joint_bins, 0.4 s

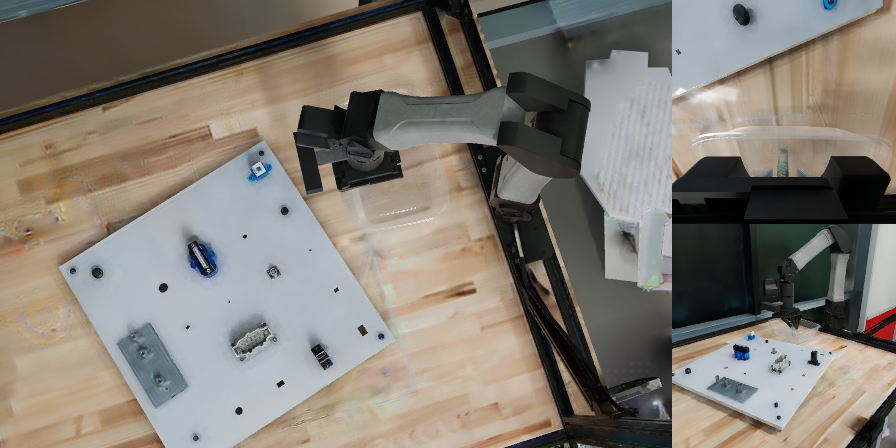R joints -28 89 53 -55 0 -24, 172 -114 48, -1 1 -100, -7 -100 -1, 36. Camera 358 212 1451, -5 -18 -98, -96 29 0

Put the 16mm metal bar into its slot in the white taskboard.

129 127 129 126 128 130 0
